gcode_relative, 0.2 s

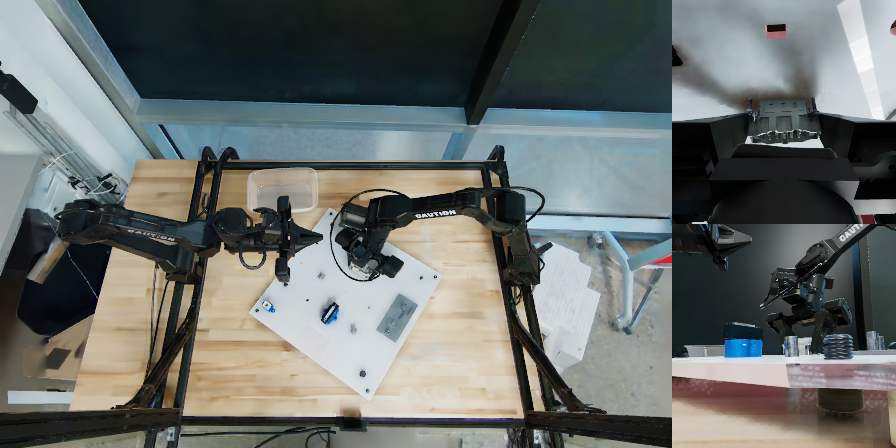R 434 -12 44, 27 42 -87, -80 60 4, 63. Camera 500 314 1046, 0 -42 -91, -100 1 0

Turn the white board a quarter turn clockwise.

G91 G1 X-7.2 Y-2.5 Z0.7 A-0.4 B0.1 C-6.9 S22.1
